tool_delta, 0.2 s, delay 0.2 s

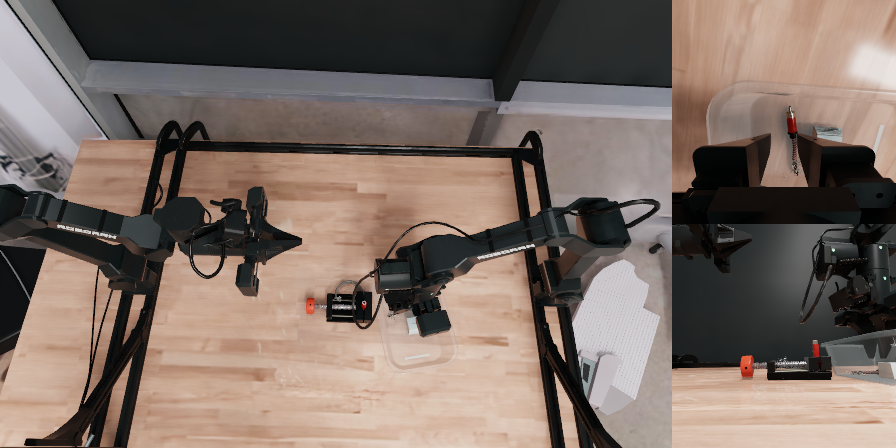R 171 997 290, -2 100 0, 23 0 -97, 25. Camera 1039, 0 90 43, 100 0 0

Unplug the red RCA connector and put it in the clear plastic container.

R509499414500500500499
